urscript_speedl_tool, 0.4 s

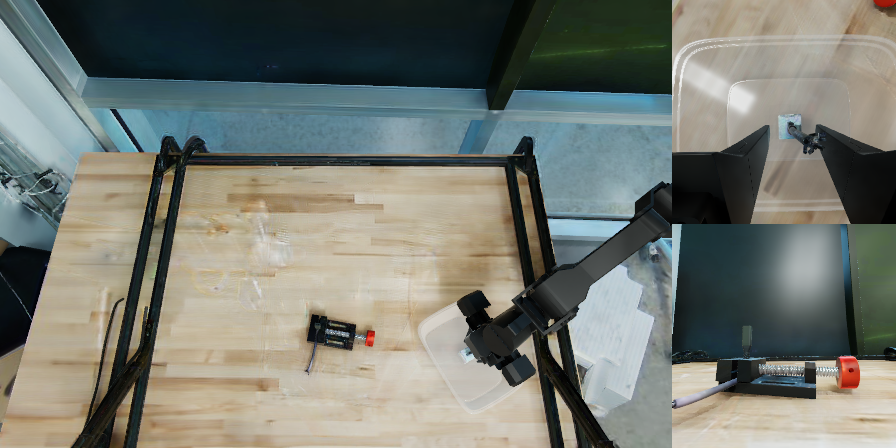R 286 982 177, -34 92 -18, -47 0 88, 42. Camera 1045, 0 90 43, 100 0 0

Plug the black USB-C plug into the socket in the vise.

speedl(in_tool([-0.004, -0.001, 0.022, 0.00, 0.01, 0.00]), a=5)
rq_move(191)
